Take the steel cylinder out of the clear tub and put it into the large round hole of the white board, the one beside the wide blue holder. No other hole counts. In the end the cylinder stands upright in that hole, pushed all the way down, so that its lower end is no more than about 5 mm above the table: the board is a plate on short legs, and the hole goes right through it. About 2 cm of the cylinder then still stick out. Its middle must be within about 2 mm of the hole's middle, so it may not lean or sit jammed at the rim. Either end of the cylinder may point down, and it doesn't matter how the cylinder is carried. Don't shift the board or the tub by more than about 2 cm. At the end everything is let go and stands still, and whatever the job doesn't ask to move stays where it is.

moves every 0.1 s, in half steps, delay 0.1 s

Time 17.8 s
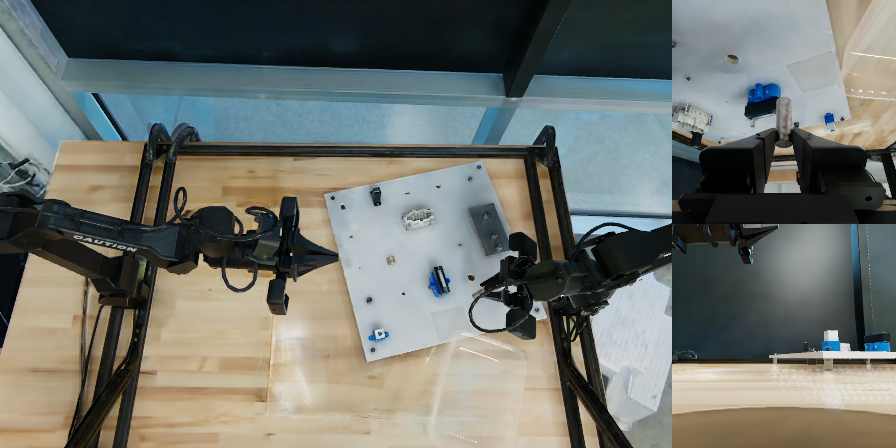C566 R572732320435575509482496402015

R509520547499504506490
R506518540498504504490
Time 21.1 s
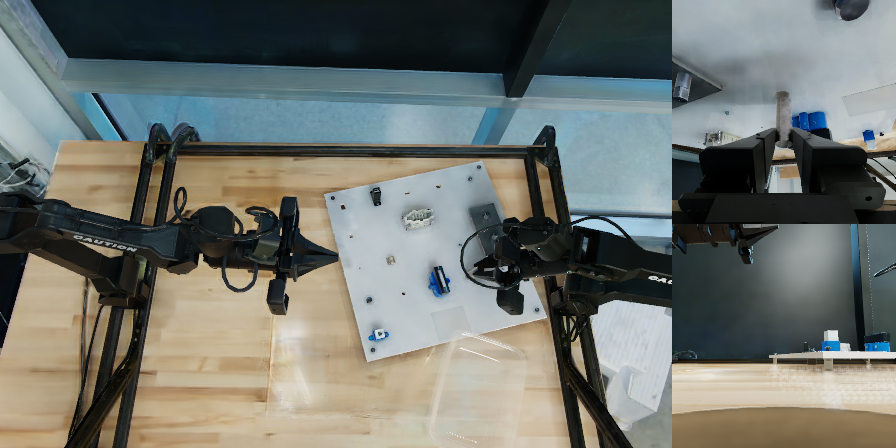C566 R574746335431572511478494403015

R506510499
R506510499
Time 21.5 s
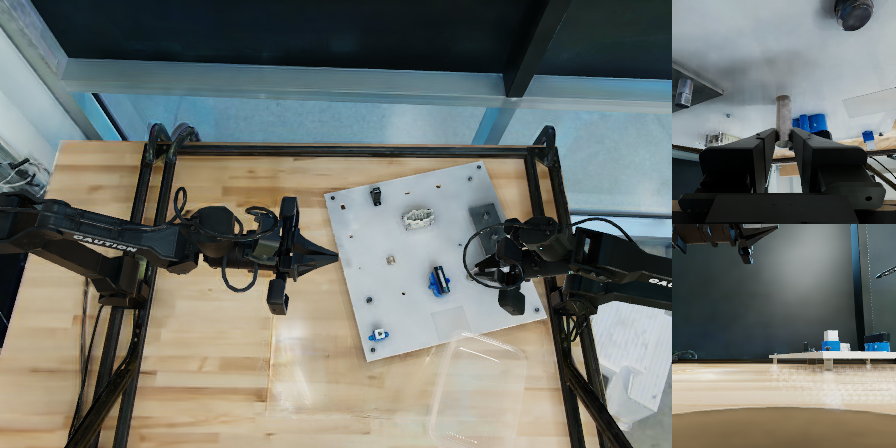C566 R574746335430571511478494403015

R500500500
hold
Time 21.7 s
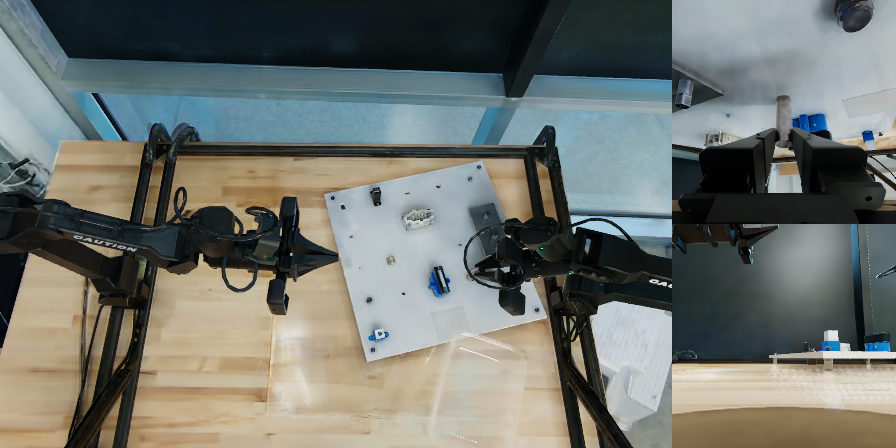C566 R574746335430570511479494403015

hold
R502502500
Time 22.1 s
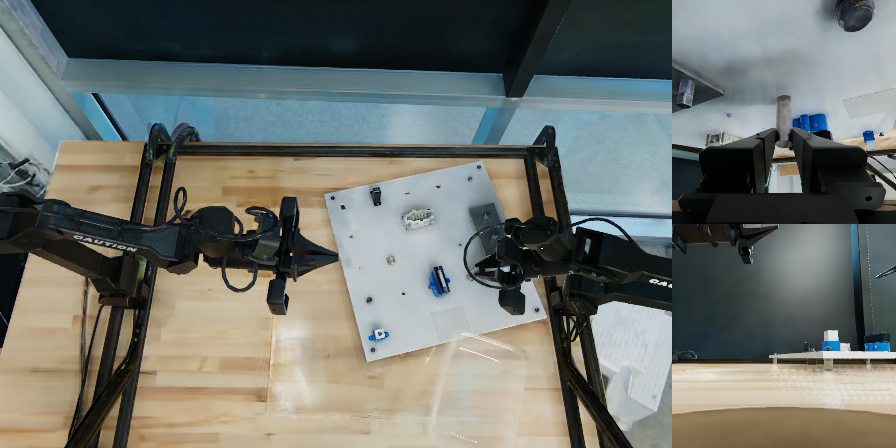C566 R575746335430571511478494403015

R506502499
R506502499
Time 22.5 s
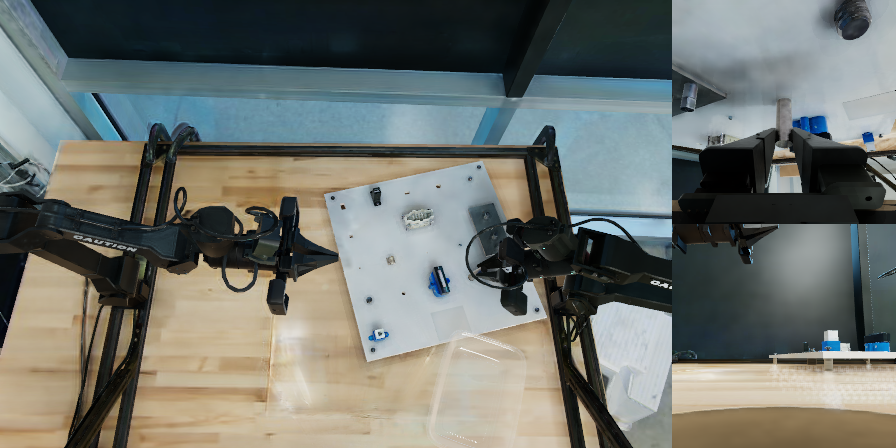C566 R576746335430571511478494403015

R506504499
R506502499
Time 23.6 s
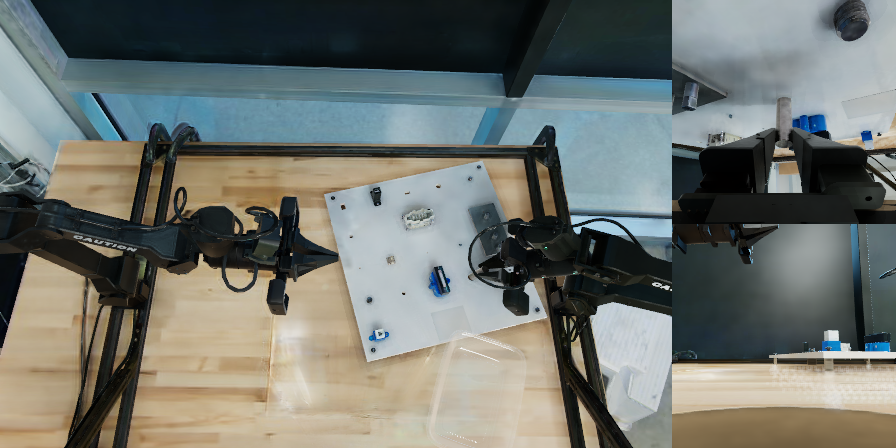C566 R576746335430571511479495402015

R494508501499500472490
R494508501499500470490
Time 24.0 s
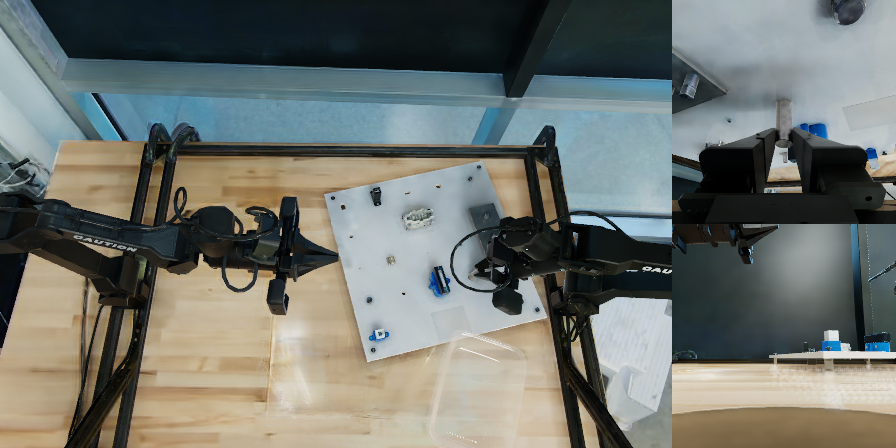C566 R574747335444582511478499402015

R498508500500500482490
R500512500501500494490
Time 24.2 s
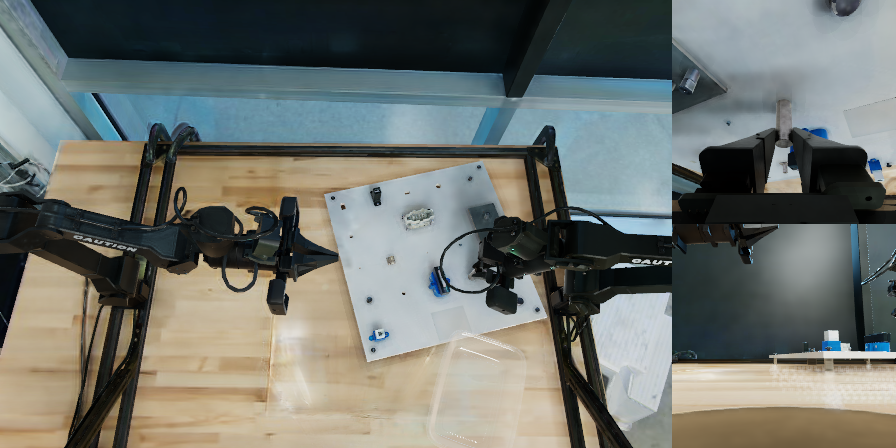C566 R574748335452587511478500402015

R502516500
R502514498
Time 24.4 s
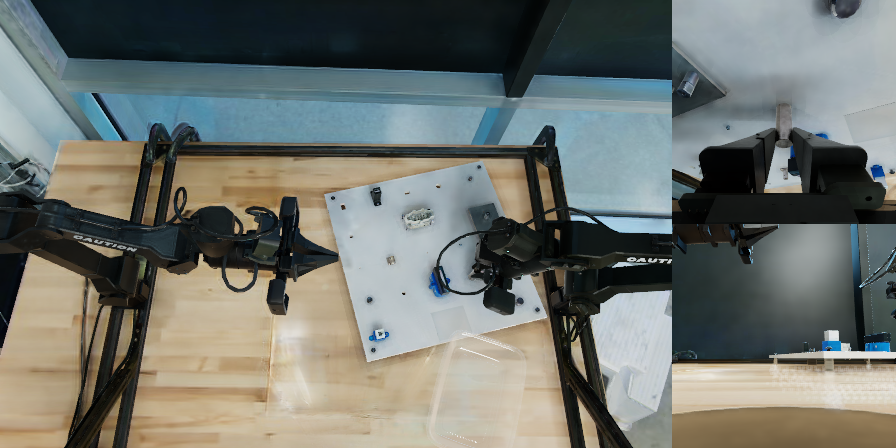C566 R574749335454588511478501402015

R502512500
R500514500
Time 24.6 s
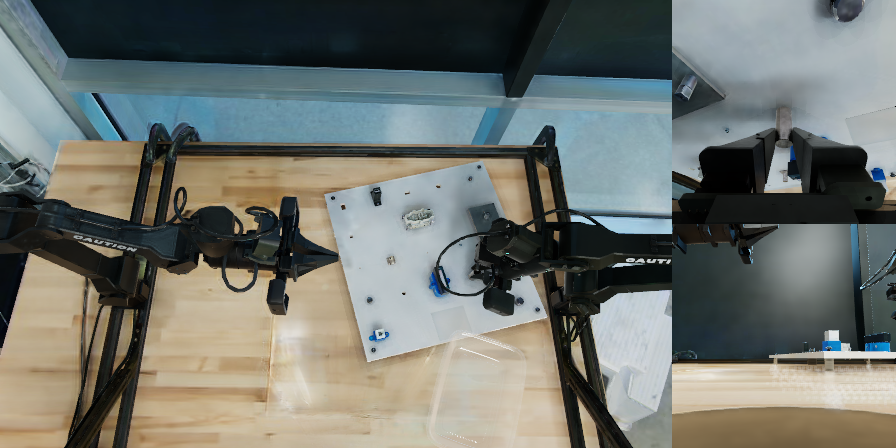C566 R574750335454588511478501402015

R500514500
R500514498
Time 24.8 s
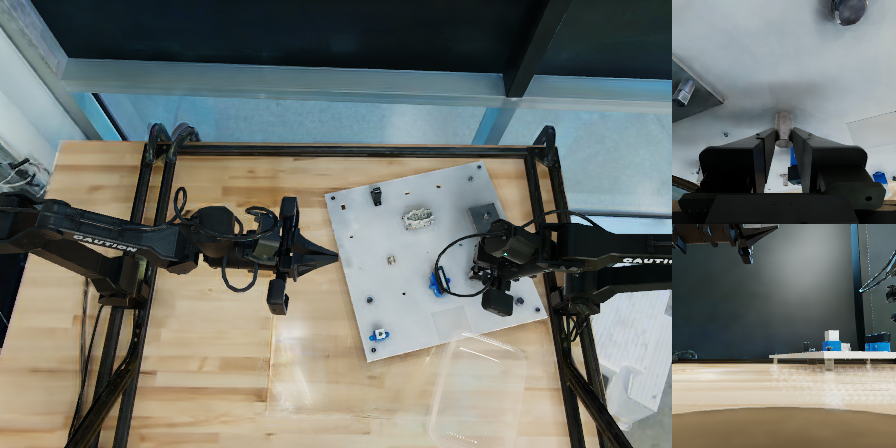C566 R574751335454588511478501402015

R500514498
R502508500
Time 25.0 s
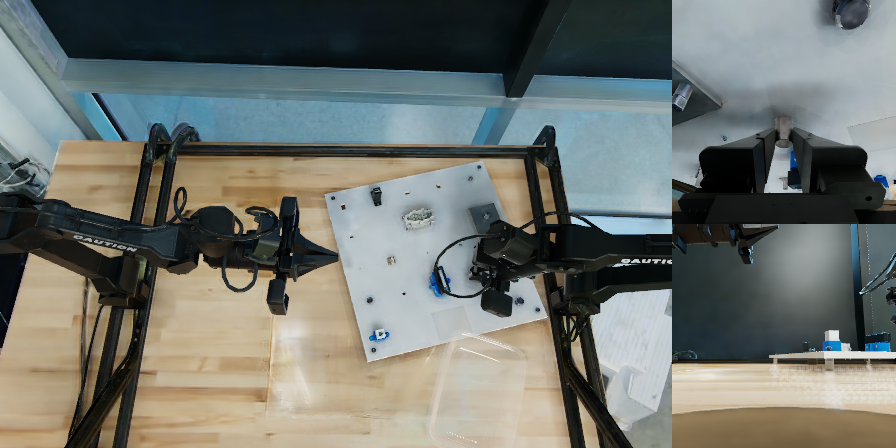C566 R574753335455588511478501402015

R502506500
R500510498
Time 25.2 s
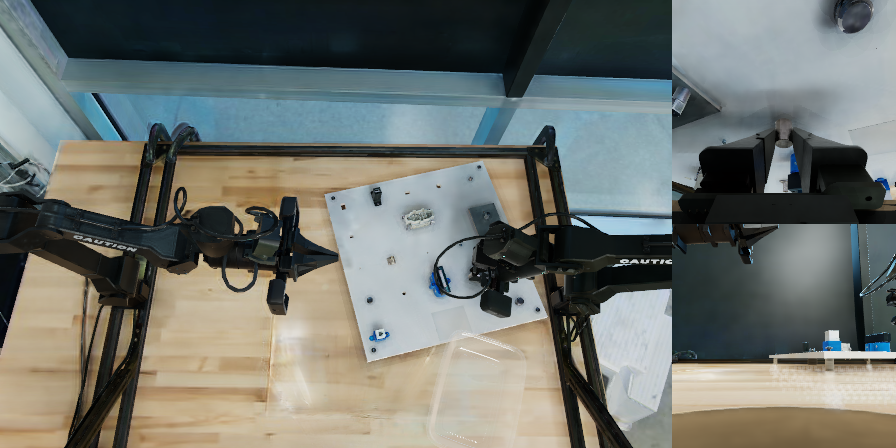C566 R574753335455588511478501402015

R500512498
R502514500
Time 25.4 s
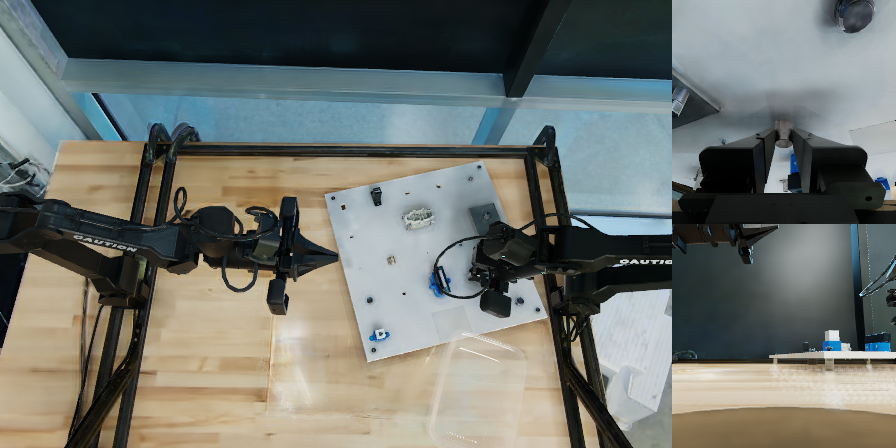C566 R574754335454588511478501402015

R500500500
R500500500500500500490
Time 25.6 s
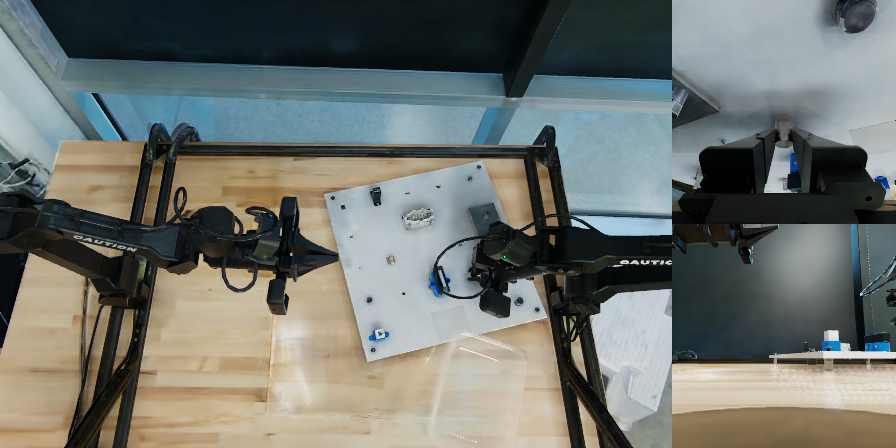C566 R573754335453587512478501402015

hold
hold
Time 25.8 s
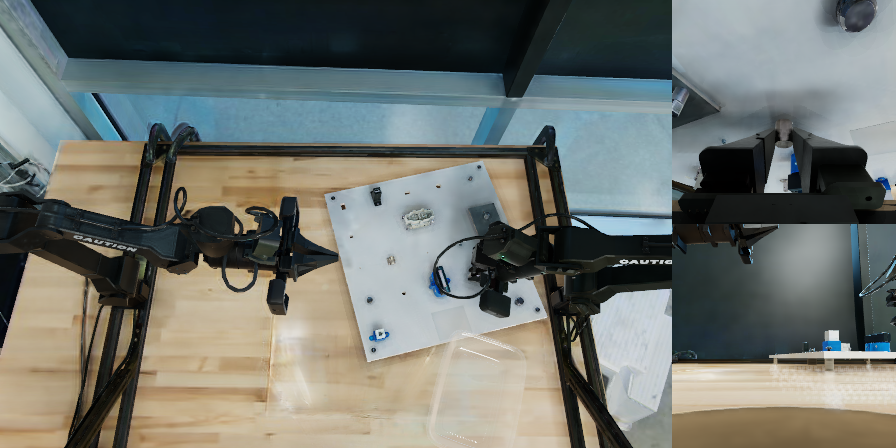C566 R573754335454588512478501402015

hold
R502504500500500500525
R502504500500500498525
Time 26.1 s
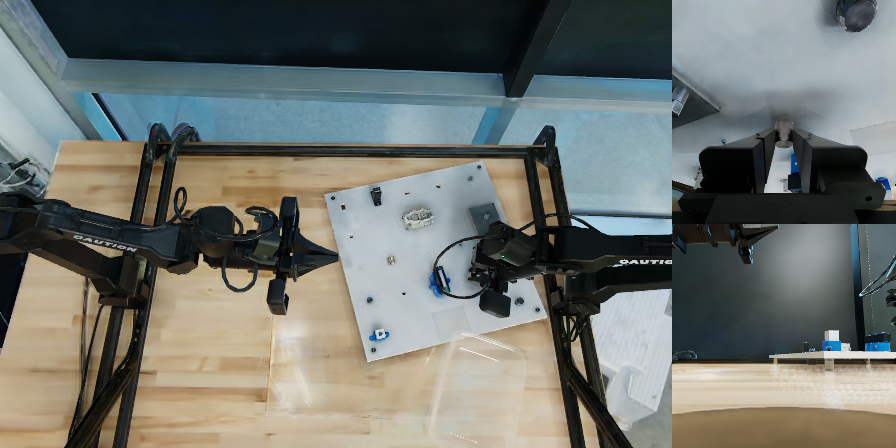C566 R573754335454588512478501402017

R500502498500500500520
hold
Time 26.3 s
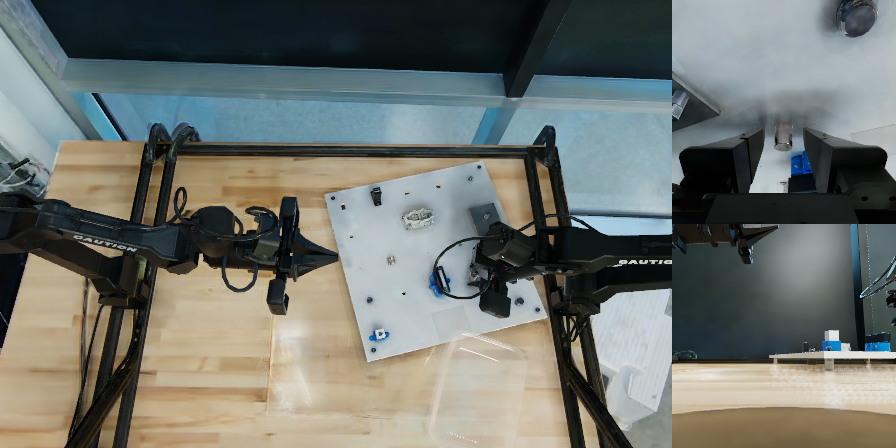C566 R574754335454588512478501403037

hold
hold
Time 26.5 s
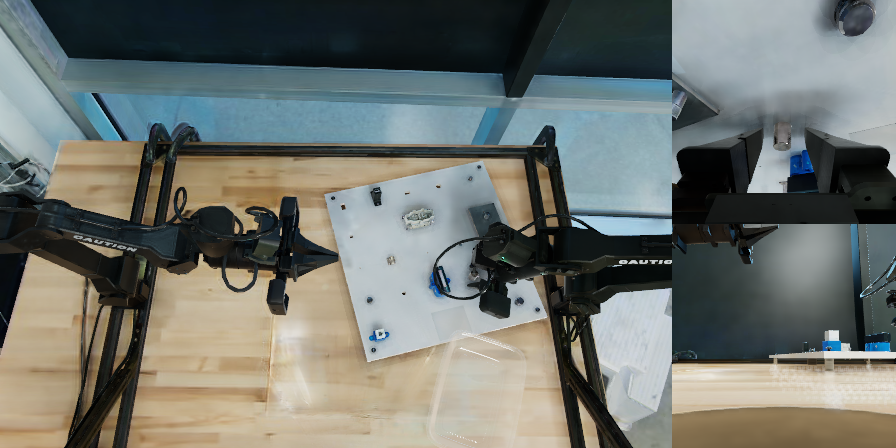C566 R574754335454588512478501402039

hold
R508484499
R514466497
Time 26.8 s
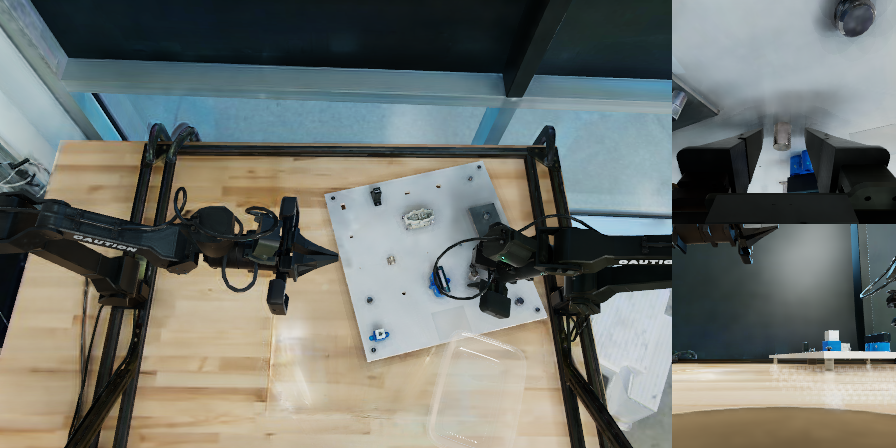C566 R574754335454588512478501402039

R524444494
R529430491
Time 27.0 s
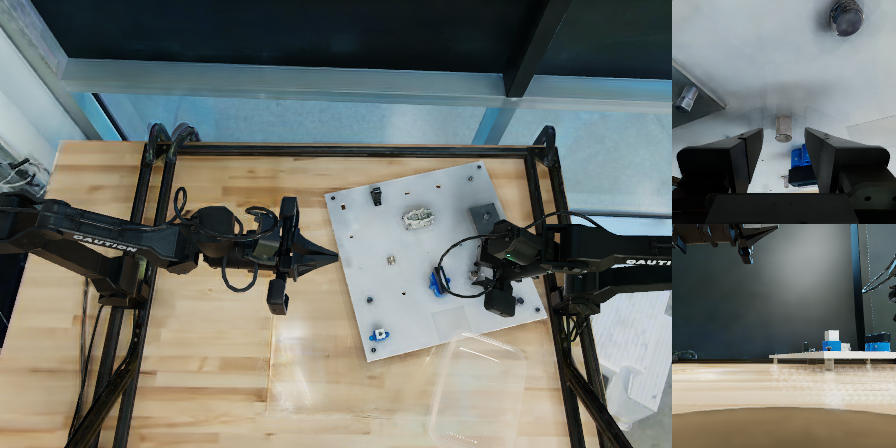C566 R576750335454588512478501403039

R527434491
R524444494
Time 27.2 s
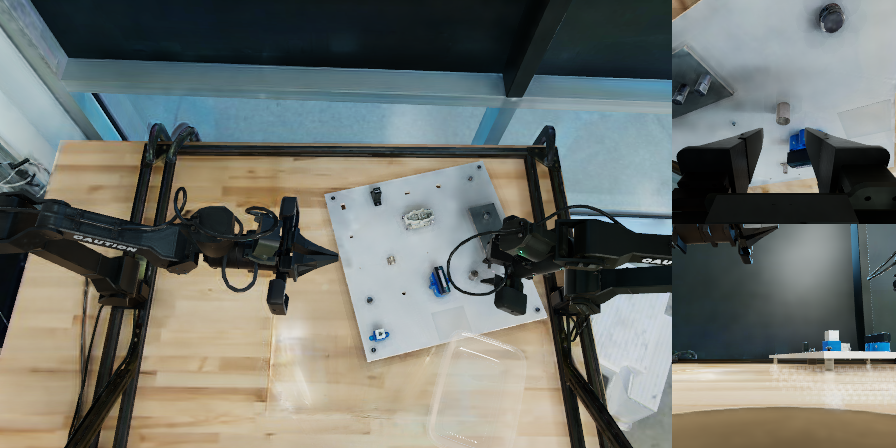C566 R578743334454588512478501402039

R512468497
R504490500
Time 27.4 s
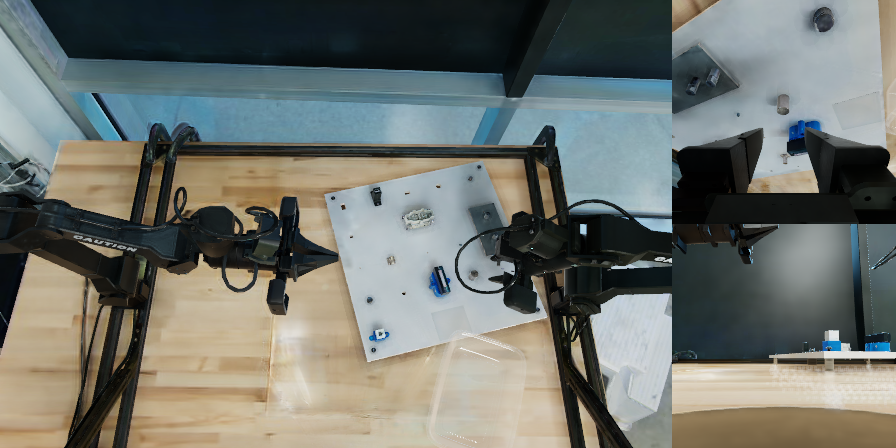C566 R580738333454588512478501402039

hold
hold
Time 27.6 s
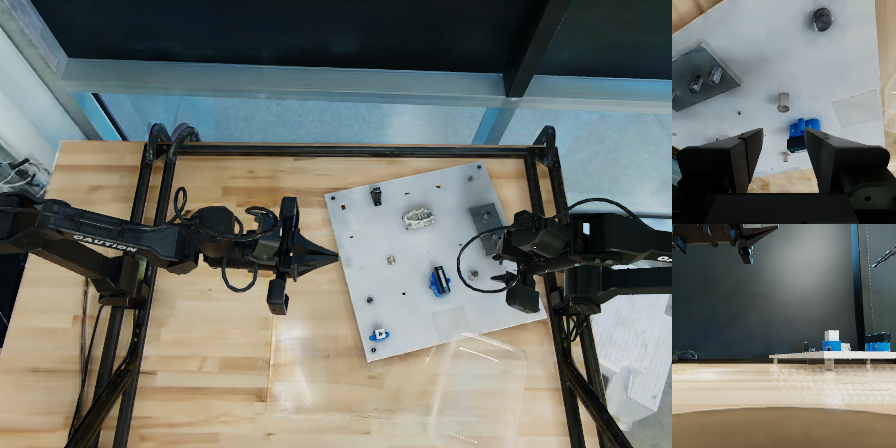C566 R581737333454588512478501402039

hold
hold
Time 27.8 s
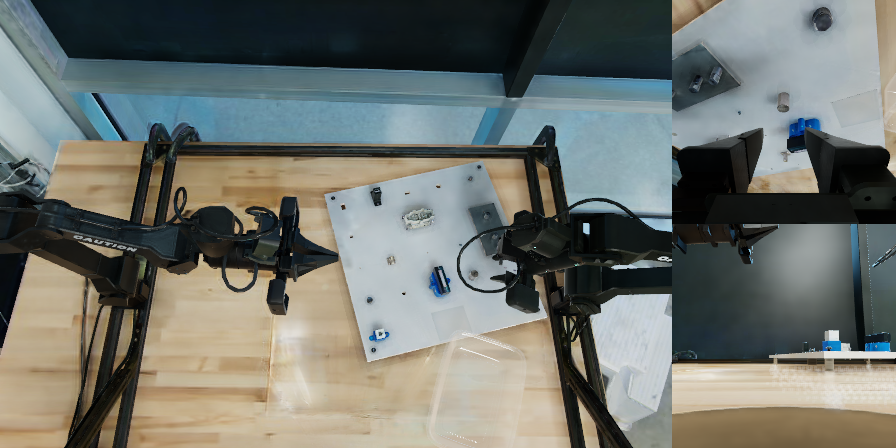C566 R581737333454588512478501402039

hold
hold
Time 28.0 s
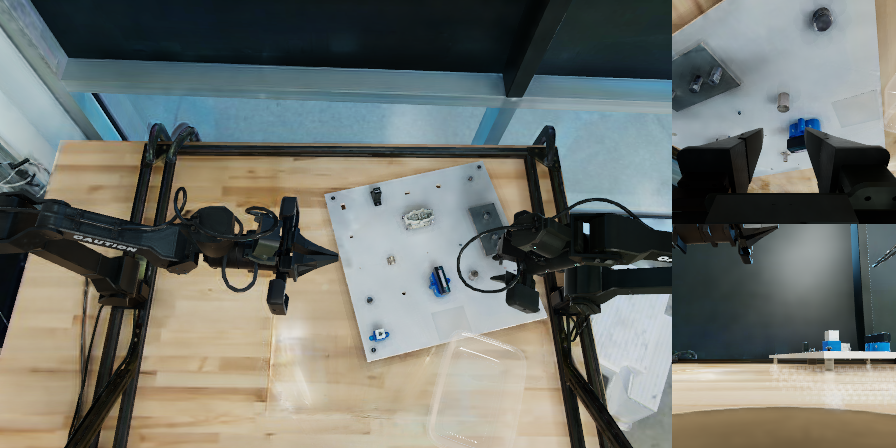C566 R581737333454588512478501402039

hold
hold
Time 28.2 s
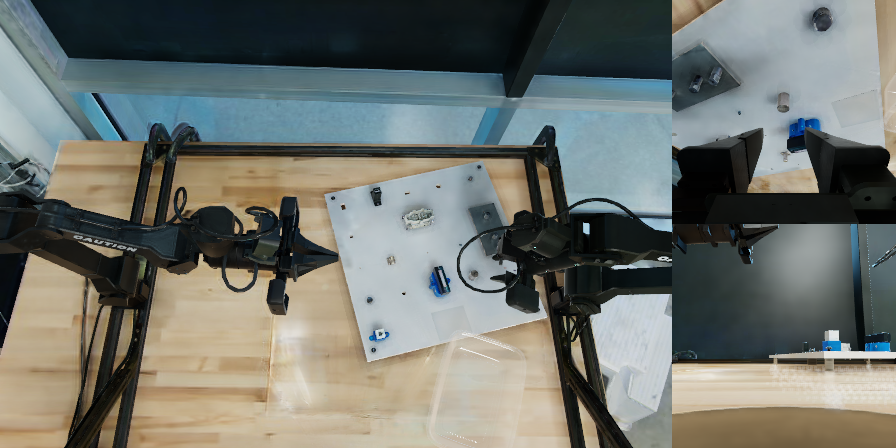C566 R581737333454588512478501402039

hold
hold
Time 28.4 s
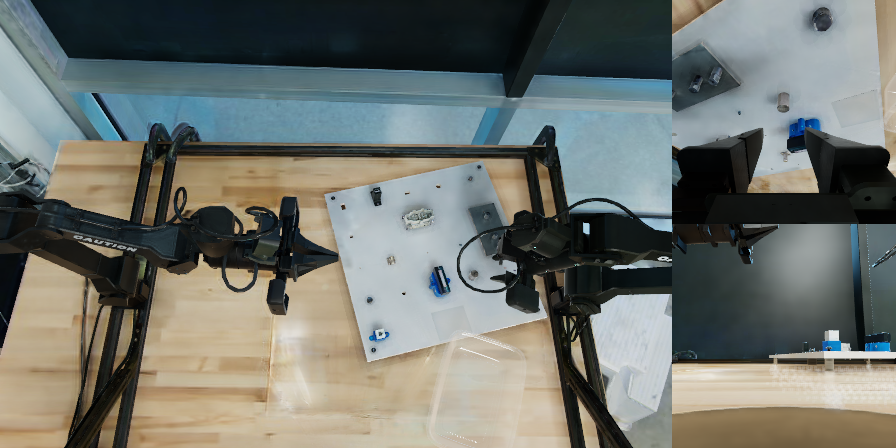C566 R581737333454588512478501402039

hold
hold
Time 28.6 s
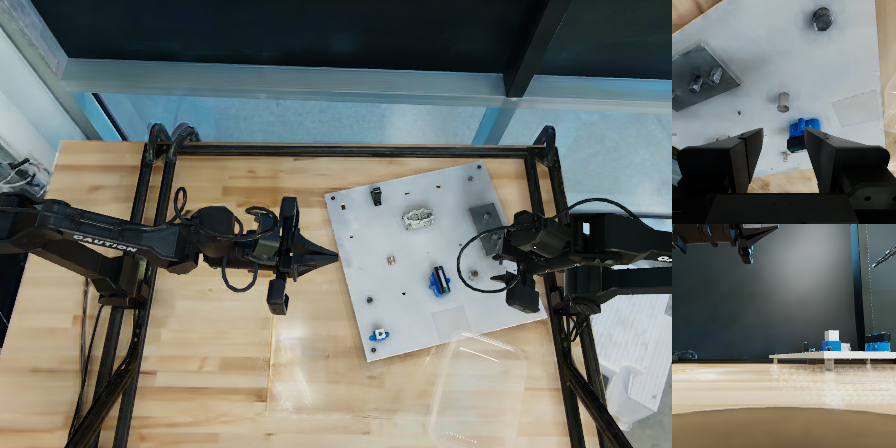C566 R581737333454588512478501402039

done
